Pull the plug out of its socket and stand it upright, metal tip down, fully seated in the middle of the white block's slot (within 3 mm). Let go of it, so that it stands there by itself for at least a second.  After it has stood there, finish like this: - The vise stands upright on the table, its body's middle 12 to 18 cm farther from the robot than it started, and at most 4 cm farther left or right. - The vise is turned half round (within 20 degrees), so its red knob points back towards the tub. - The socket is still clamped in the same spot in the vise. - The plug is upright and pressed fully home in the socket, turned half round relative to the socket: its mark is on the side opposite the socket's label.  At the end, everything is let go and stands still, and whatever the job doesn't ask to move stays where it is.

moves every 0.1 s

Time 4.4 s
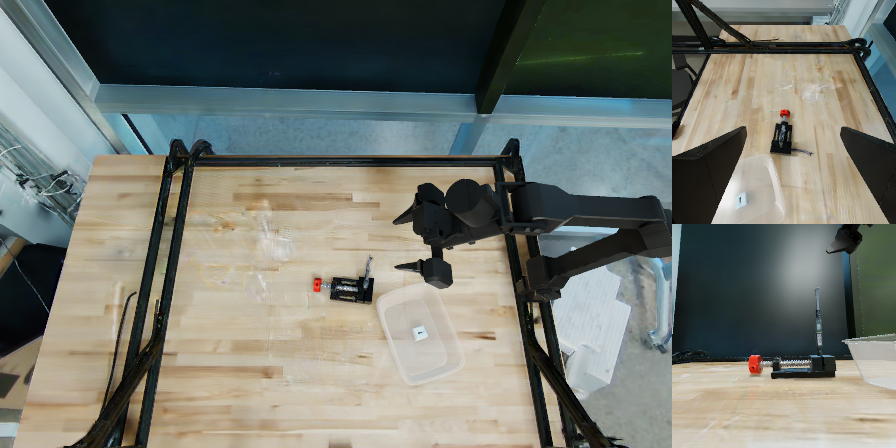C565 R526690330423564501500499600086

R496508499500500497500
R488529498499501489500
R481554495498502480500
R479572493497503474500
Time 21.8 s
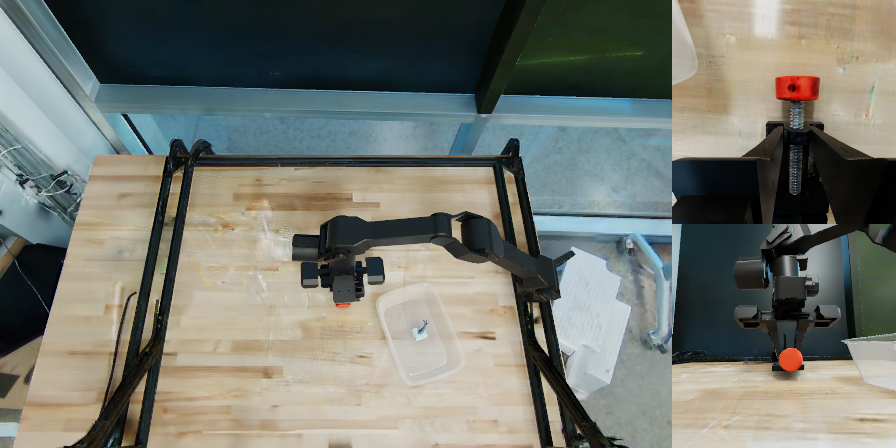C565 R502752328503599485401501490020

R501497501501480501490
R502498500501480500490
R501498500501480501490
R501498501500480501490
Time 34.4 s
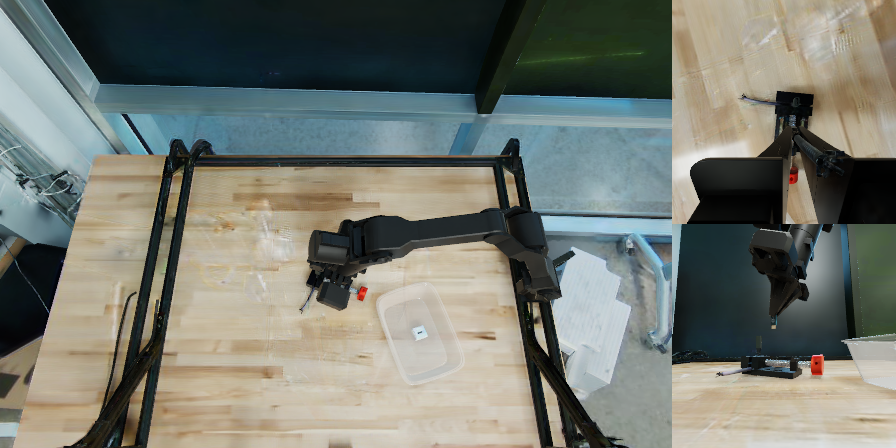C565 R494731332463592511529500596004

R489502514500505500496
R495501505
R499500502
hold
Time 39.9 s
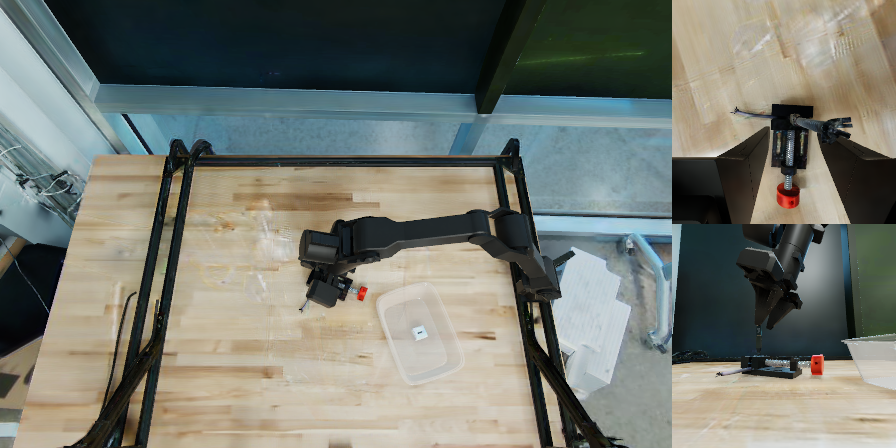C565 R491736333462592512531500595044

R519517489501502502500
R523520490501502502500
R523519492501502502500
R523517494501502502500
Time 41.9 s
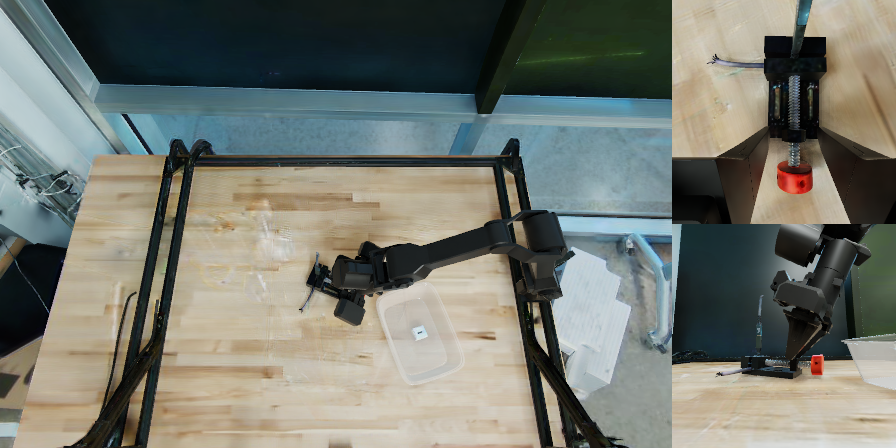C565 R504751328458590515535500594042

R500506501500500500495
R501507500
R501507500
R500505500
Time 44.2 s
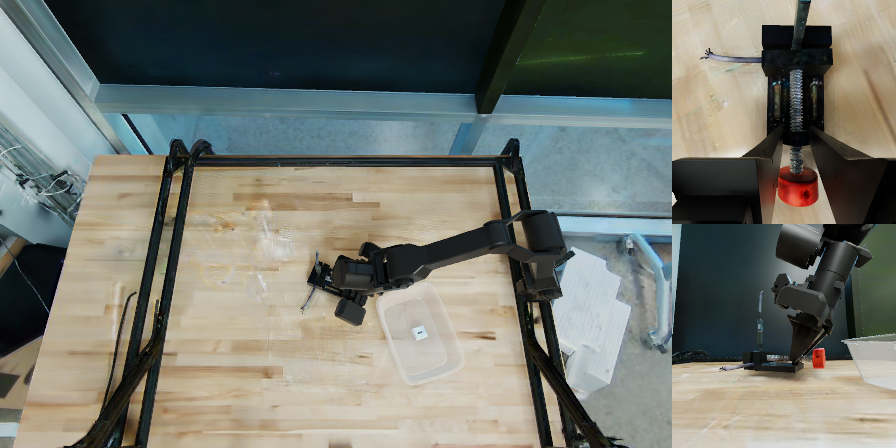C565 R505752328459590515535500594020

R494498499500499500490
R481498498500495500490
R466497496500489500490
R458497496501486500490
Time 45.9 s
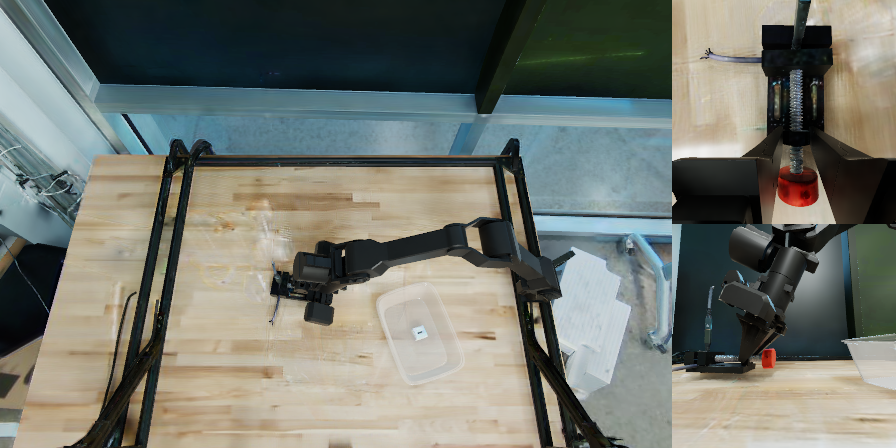C565 R483752326456590505512500599020

R501505499
R500505500
R500505500
R500504500
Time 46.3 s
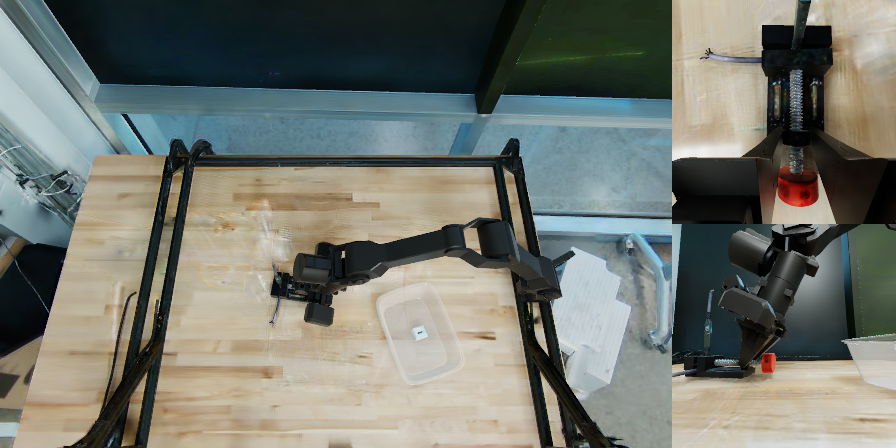C565 R483754326457590505512500599020

R500505500
R500504501
R501503501
R502503500
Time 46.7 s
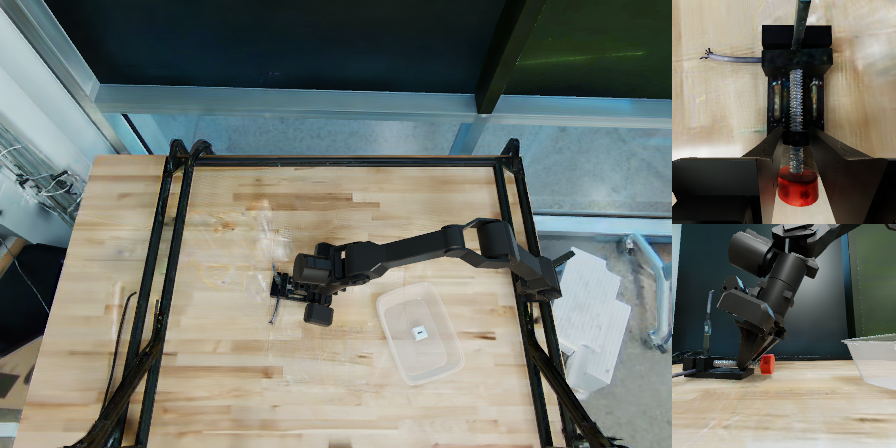C565 R482754326456589505512500599020

R502503500
R501502500
R501502499
R501503500
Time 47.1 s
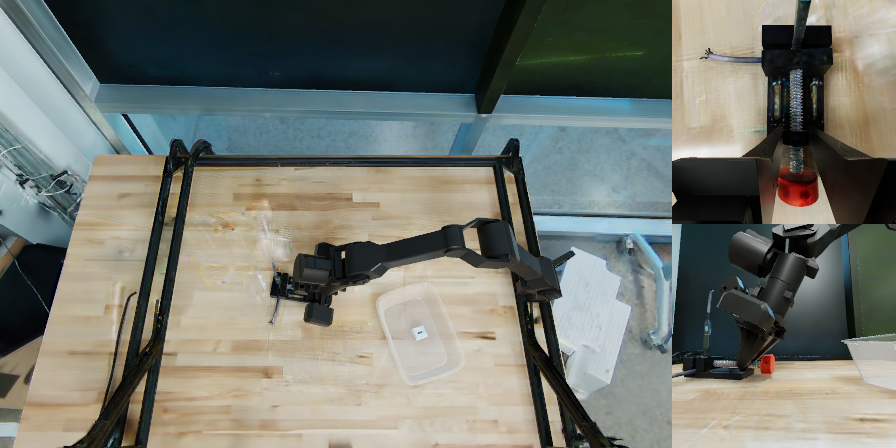C565 R482754326456589505512500599020

R501502501
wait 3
R500501500500500500516
R500500500500500500516
R501500500500500500515
hold
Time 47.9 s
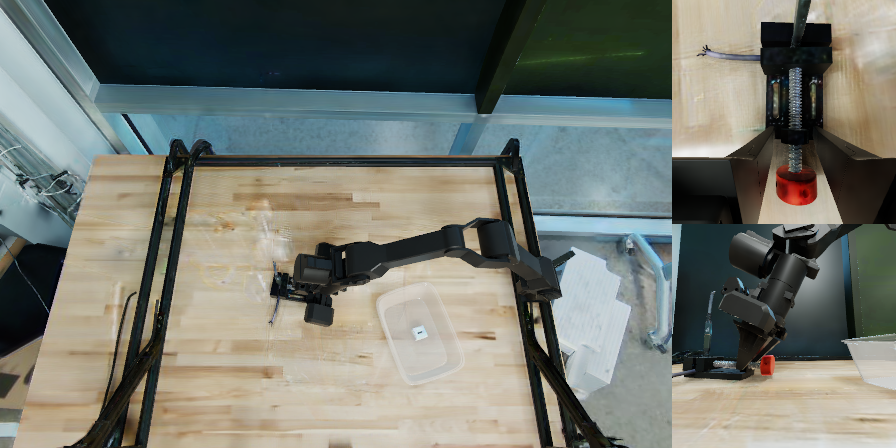C565 R483755326456590505512500599035

hold
hold
hold
R499495500500500500540
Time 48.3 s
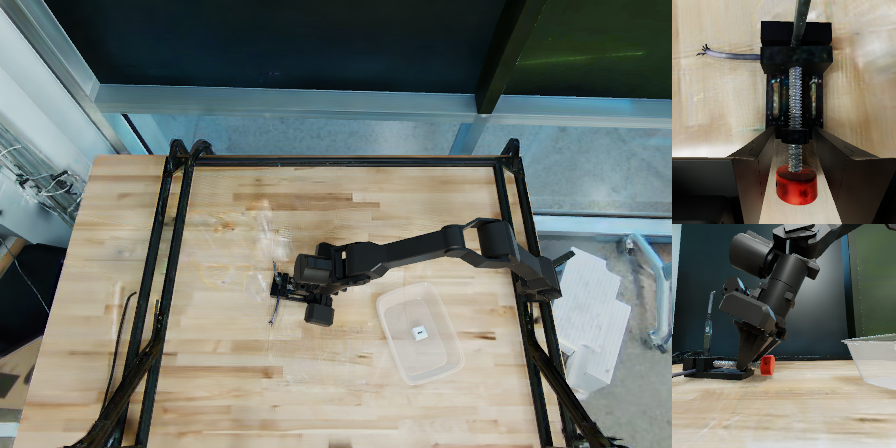C565 R483754326456590505512500599041

R500491500500500500540
R500493499500499500537
R500497500500500500515
hold
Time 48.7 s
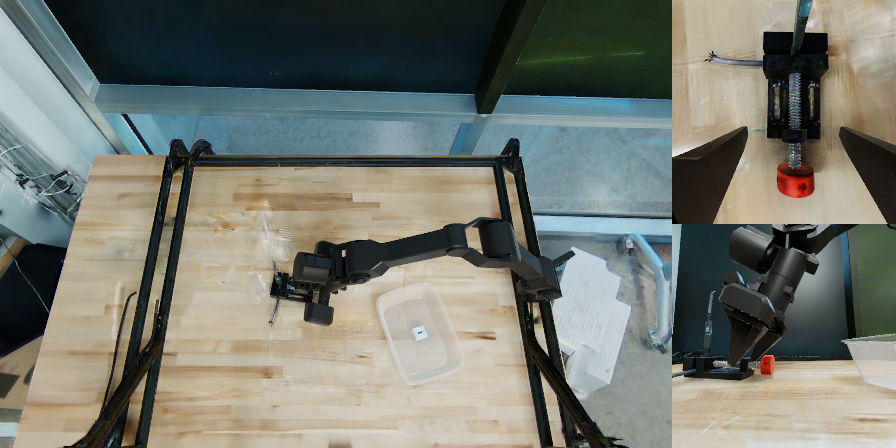C565 R483752326456590505512500599085

hold
hold
R508491500
R527469500
R543454499
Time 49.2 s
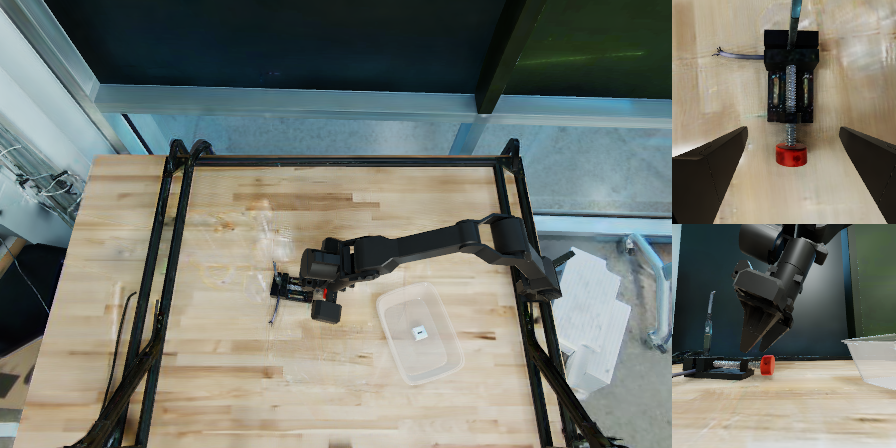C565 R489744326456590505512500599085

R539461500
R519482500
R505497500
hold
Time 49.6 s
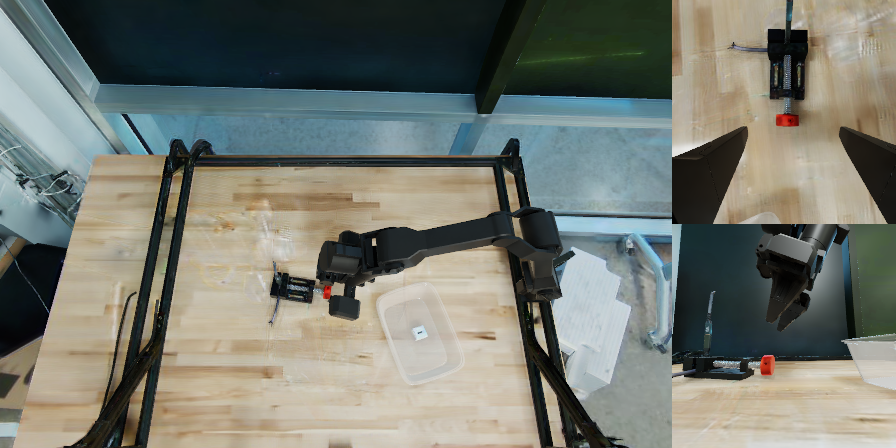C565 R496737326456590505511500599085

hold
hold
hold
hold
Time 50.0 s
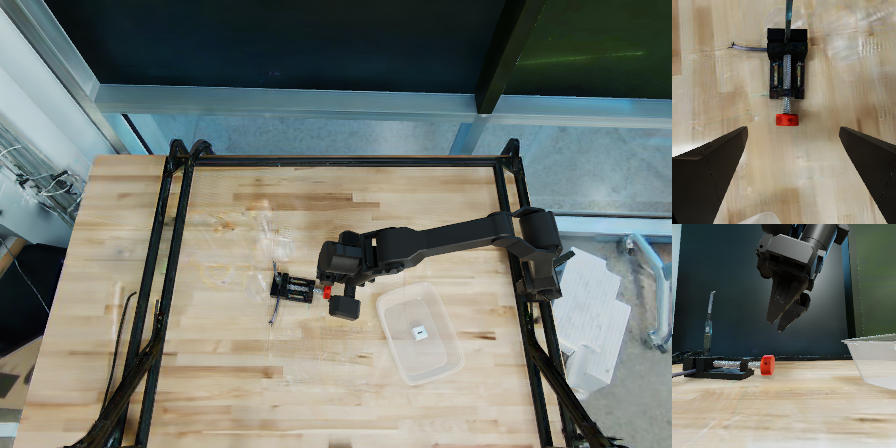C565 R496737326456590505512500599085

hold
hold
hold
hold
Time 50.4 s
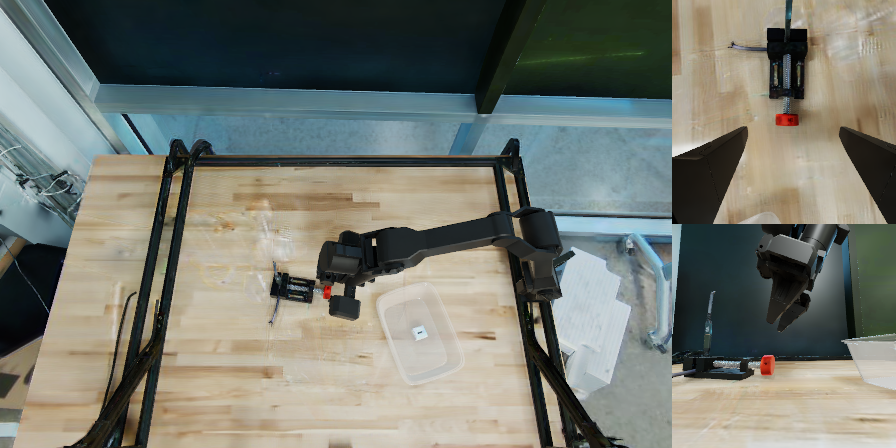C565 R496737326456590505512500599085

hold
hold
hold
hold
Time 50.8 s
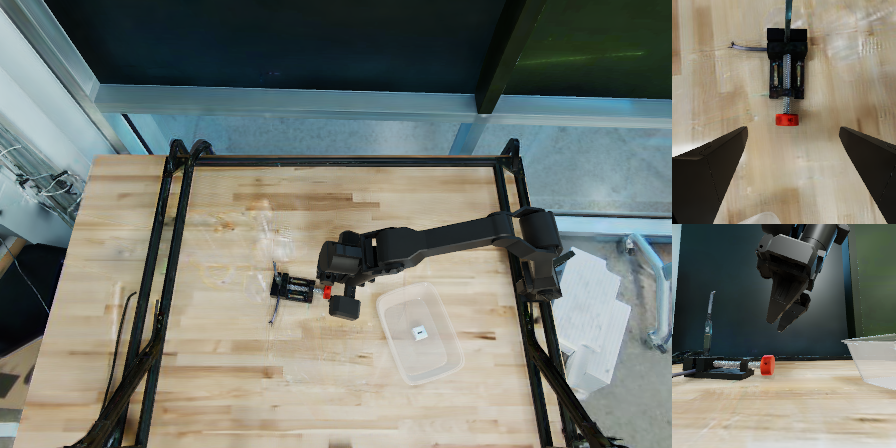C565 R496737326456590505512500599085

done
